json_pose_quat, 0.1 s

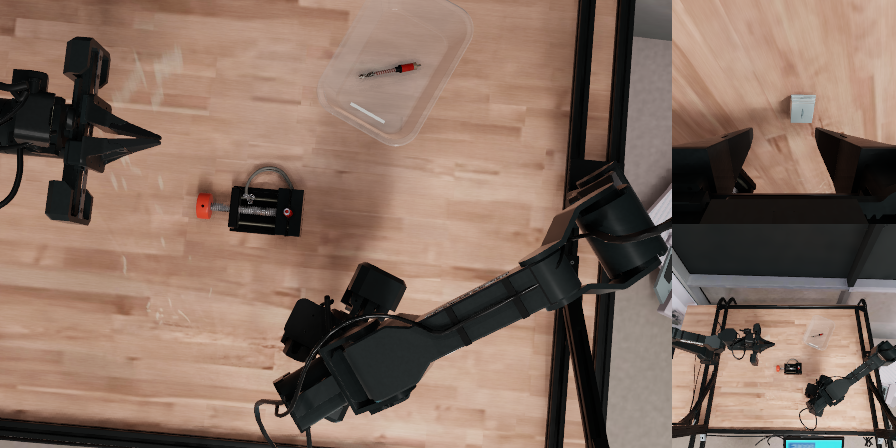R 327 202 71, 20 -7 -98, 35 94 1, 59. Camera 336 136 1054, 1 -7 -100, -100 -10 0
{"arm": {"position": [0.327, 0.202, 0.071], "rotation": [0.104, 0.179, 0.978, -0.015], "gripper": 0.059}}

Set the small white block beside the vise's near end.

{"arm": {"position": [0.340, 0.220, 0.057], "rotation": [0.063, 0.171, 0.983, -0.008], "gripper": 0.060}}
